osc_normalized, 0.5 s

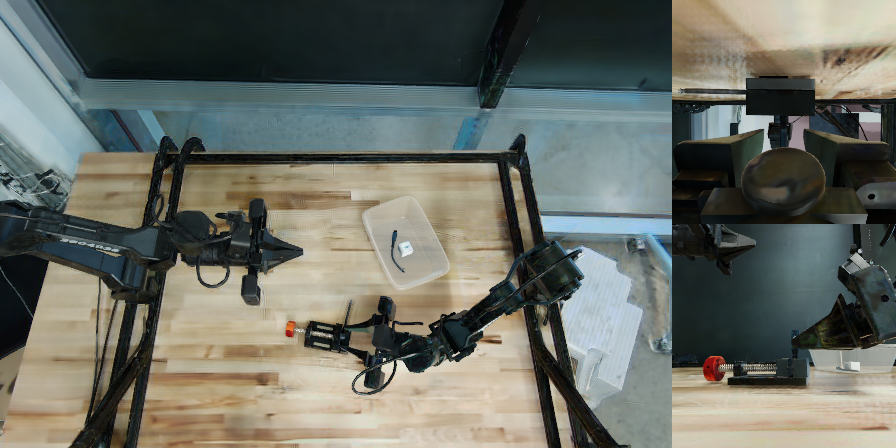R 445 116 55, 93 -20 -31, 21 98 0, 38. Camera 468 304 1028, 0 -43 -90, -100 0 0

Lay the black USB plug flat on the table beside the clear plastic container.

[0.027, -0.008, -0.013, 0.003, 0.004, 0.015, 1.00]
